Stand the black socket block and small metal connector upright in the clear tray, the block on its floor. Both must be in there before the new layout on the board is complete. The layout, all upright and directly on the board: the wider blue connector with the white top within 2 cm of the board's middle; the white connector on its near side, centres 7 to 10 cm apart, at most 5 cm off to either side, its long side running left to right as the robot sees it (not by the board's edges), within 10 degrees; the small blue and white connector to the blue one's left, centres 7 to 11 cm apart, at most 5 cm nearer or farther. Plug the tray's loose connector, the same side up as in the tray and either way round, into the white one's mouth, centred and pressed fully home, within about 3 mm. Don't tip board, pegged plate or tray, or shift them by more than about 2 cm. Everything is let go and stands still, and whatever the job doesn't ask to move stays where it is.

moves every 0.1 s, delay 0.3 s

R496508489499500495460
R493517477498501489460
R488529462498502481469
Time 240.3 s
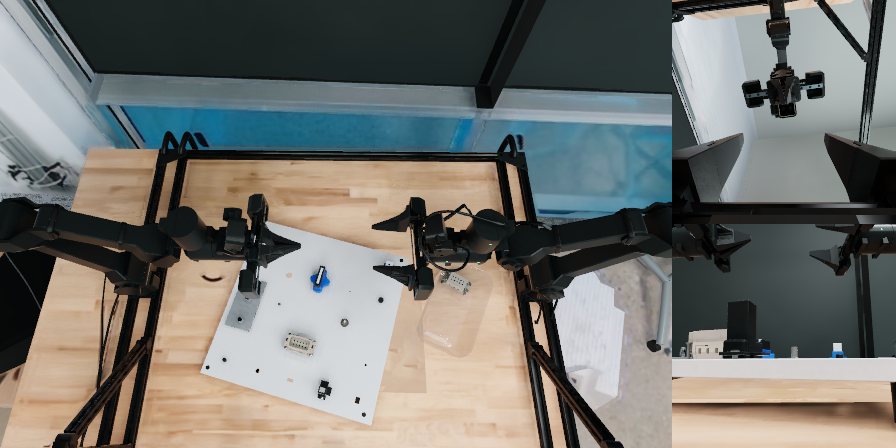C565 R514688324400501501499490401080

R485536454497503475488
R485538450497504473500
R485538451497505472500
R485538450498505472500
R485538449498505473500
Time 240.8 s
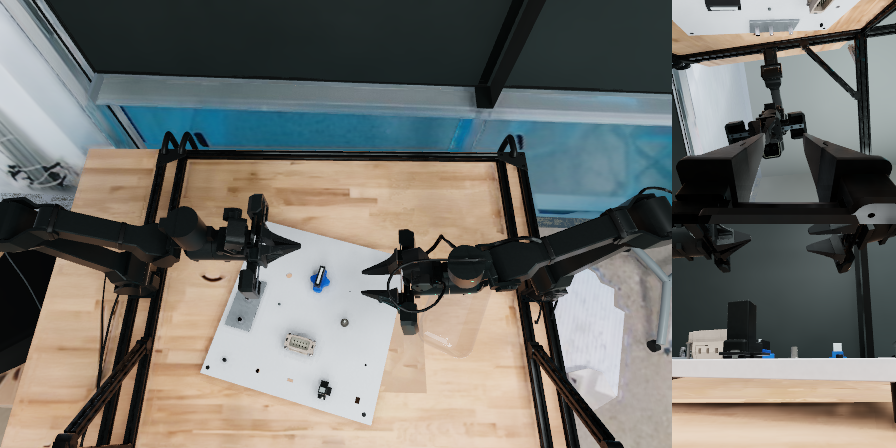C565 R508702305406533504491487401036

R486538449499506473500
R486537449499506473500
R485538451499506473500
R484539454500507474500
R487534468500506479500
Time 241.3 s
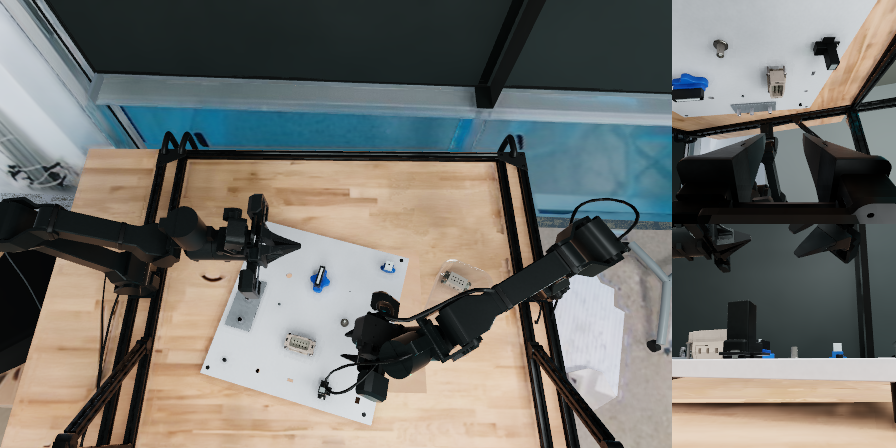C565 R500721280432573510476491403036

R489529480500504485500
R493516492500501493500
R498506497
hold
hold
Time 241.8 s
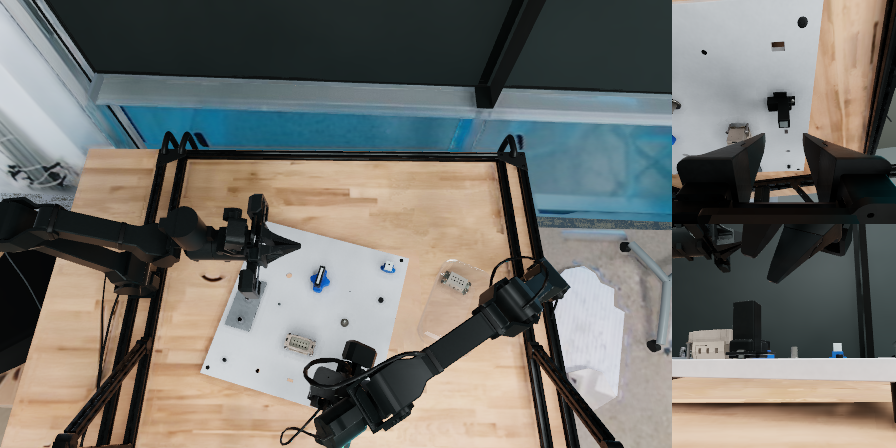C565 R494737266459590515466500406036

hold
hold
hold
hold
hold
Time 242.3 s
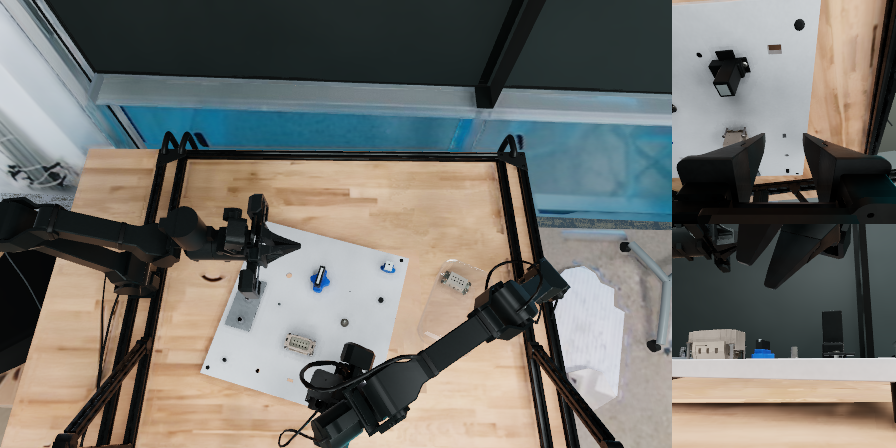C565 R494737265459590514467500406036

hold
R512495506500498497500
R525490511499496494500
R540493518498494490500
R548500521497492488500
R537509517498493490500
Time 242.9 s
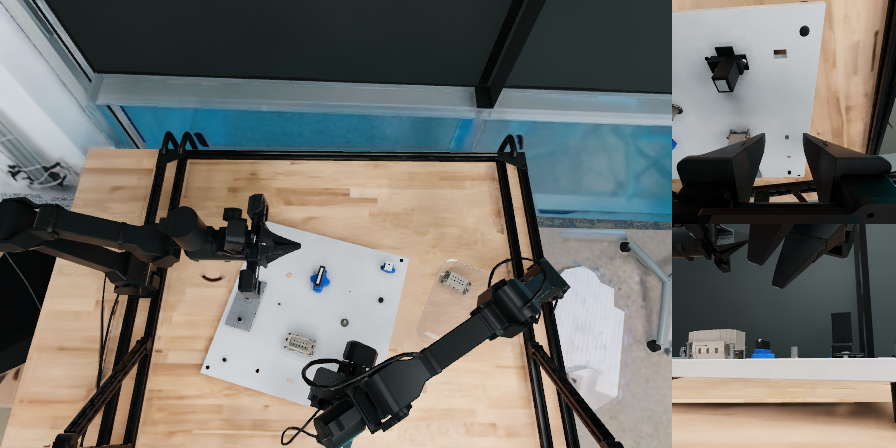C565 R498735267462592513469501405036

R522514511498495494500
R509509505499498497500
R503504502
hold
hold
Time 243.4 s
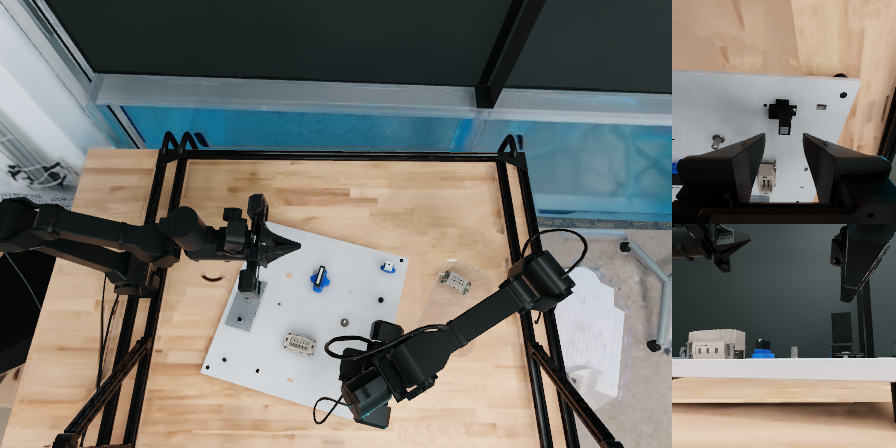C565 R514738274475597506478500403036

hold
R496513500
R492525501
R493526502
R495518501
R497508500
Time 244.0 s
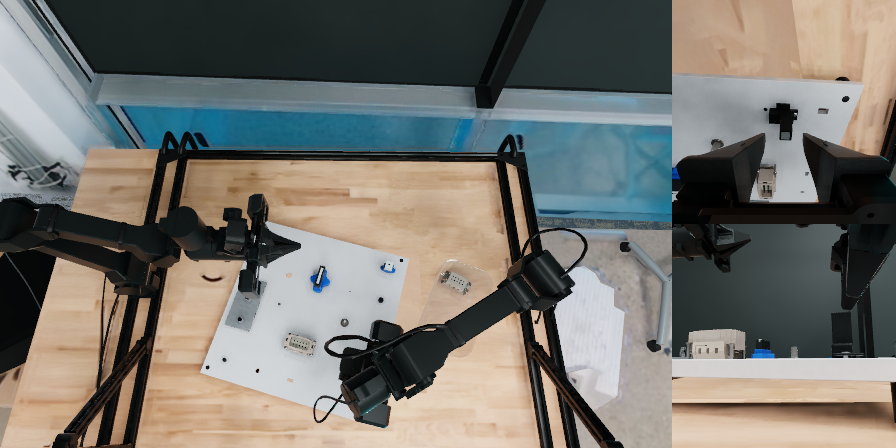C565 R512742274475597506477500403036

R499503501
hold
hold
hold
hold
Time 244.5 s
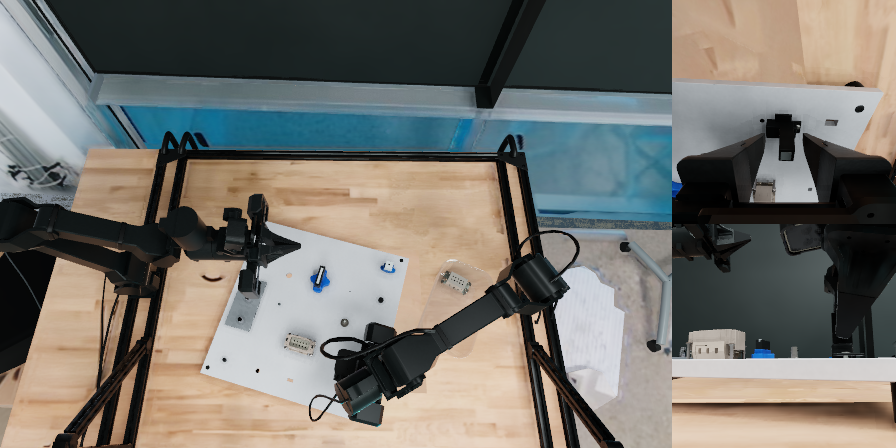C565 R511747275475597506477501403036

R500500500500500501464
R500500499500500501464
R500500500500499500478
R500499500500500500488
R499499500500500500488
R500500500500500500488
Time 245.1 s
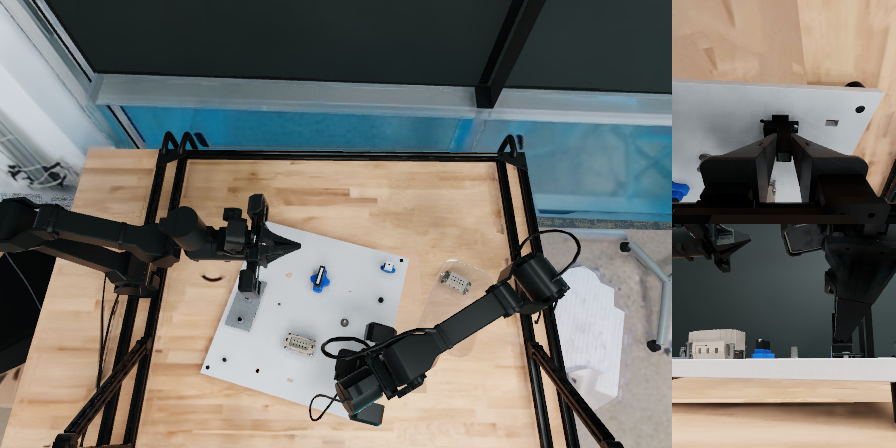C565 R511747275474596506478500403013

R500489501
R502479501
R507474504
R513477507
R509488505
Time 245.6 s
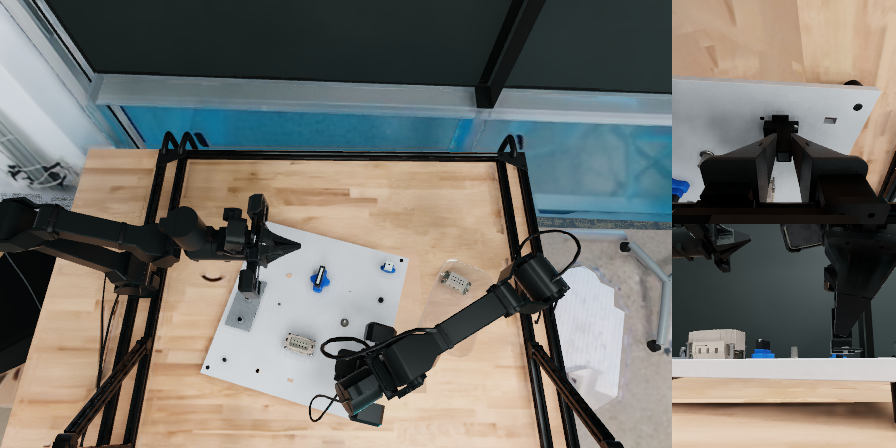C565 R511743275474596506478501402013

R503496502
hold
hold
hold
hold
